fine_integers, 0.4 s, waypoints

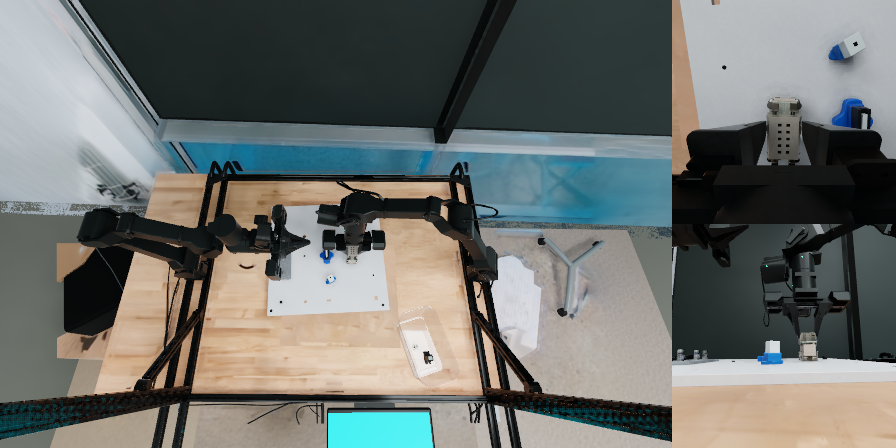R 413 -42 90, 0 18 -98, 100 1 0, 33. Camera 463 303 1044, 0 -42 -91, -100 -2 0
41303,-4241,9013,-21200,-21376,-1902,3307

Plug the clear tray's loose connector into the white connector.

41332,-4246,8197,-21193,-21398,-1931,0
